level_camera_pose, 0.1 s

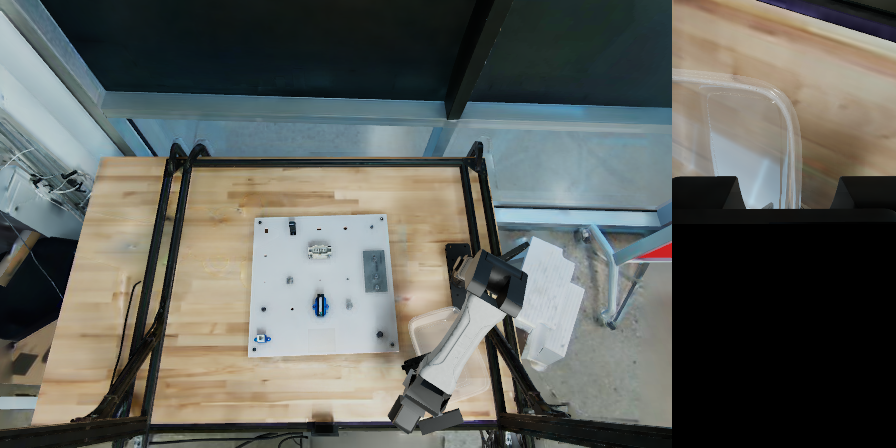R 228 1025 85, 30 94 12, -90 33 -29, 21. Camera 1072, 1 92 40, 100 -1 0
R557756271530594512410533471021

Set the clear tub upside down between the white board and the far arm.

R556758271530595510409532472024
